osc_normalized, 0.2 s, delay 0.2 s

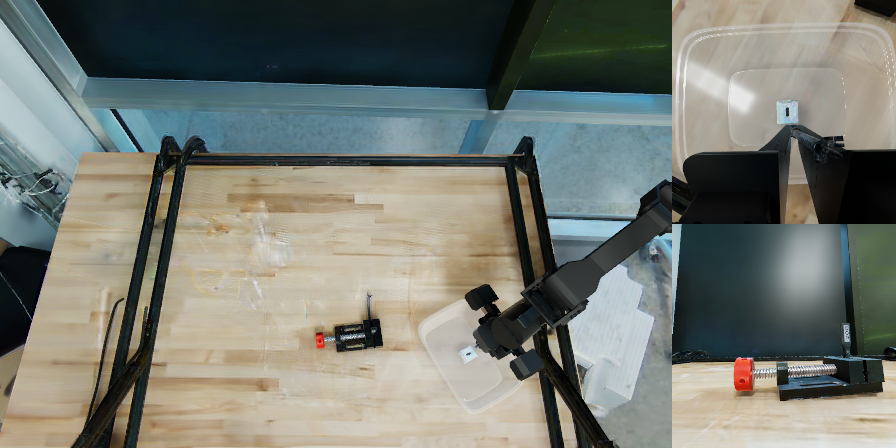R 171 114 70, 33 19 -92, 47 -88 -1, 5. Camera 469 306 1045, 1 -43 -90, -100 -2 0

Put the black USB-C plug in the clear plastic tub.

[0.025, 0.018, -0.014, 0.000, 0.000, 0.005, 1.00]
